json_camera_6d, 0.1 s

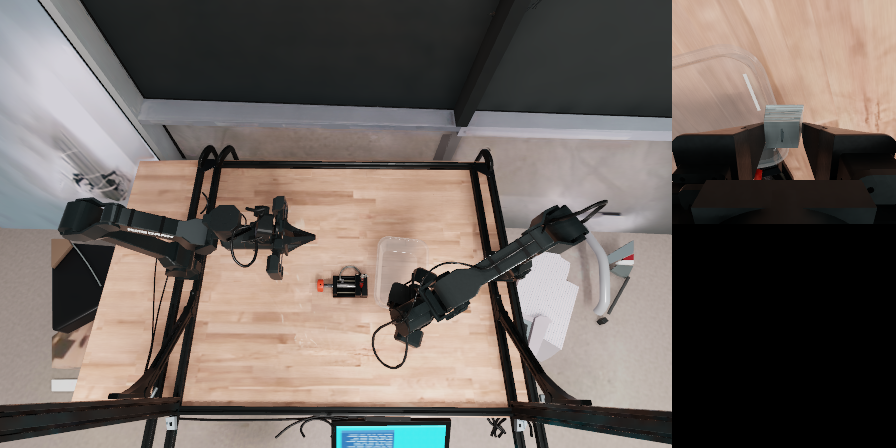R 181 224 942, -25 32 91, -36 85 -40, 29. Camera 1042, 1 -42 -91
{"arm": {"position": [0.181, 0.224, 0.942], "rotation": [0.901, 0.425, 0.091, -0.359, 0.846, -0.395], "gripper": 0.029}}

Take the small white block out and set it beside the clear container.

{"arm": {"position": [0.178, 0.251, 0.934], "rotation": [0.853, 0.520, 0.042, -0.468, 0.798, -0.380], "gripper": 0.000}}
